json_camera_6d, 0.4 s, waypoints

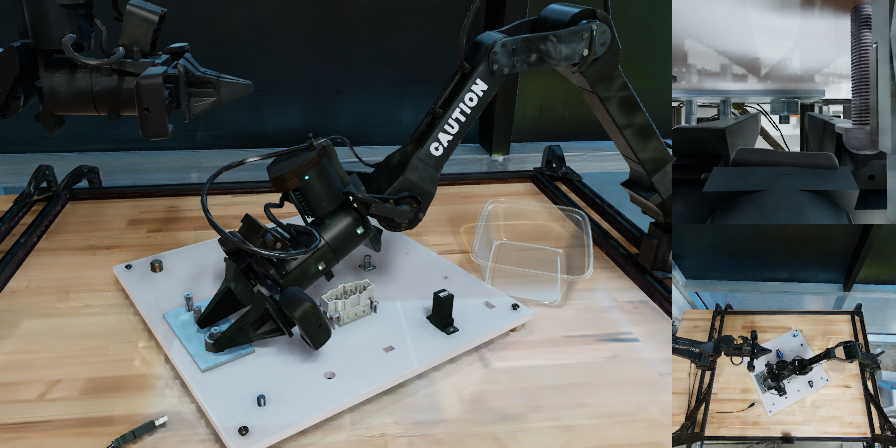R -125 111 624, -76 60 -25, 54 37 -76, 40. Camera 428, 0 -90 -44
{"arm": {"position": [-0.125, 0.111, 0.624], "rotation": [0.363, 0.709, 0.604, 0.542, 0.367, -0.756], "gripper": 0.040}}

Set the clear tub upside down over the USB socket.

{"arm": {"position": [-0.119, 0.101, 0.622], "rotation": [0.370, 0.709, 0.600, 0.537, 0.364, -0.761], "gripper": 0.040}}
